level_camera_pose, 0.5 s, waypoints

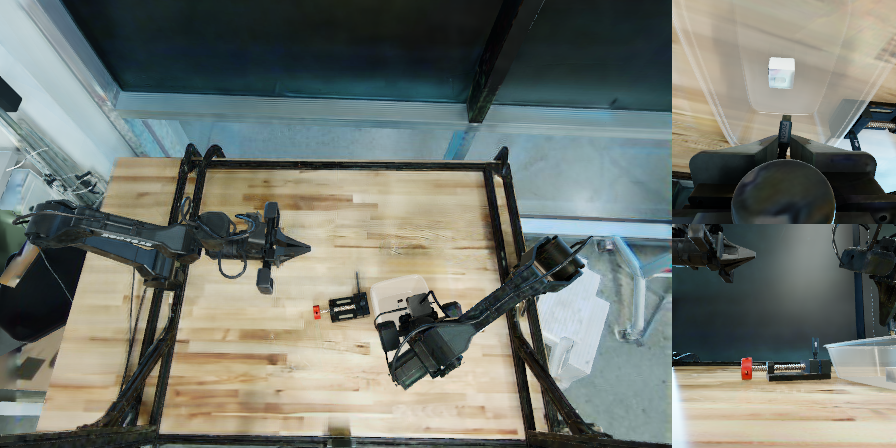R 173 936 197, -13 84 52, -96 2 -28, 10. Camera 1034, 0 91 42, 100 0 0
R543734299487584552404502472010

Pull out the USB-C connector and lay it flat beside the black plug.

R525732318501600498403500477000
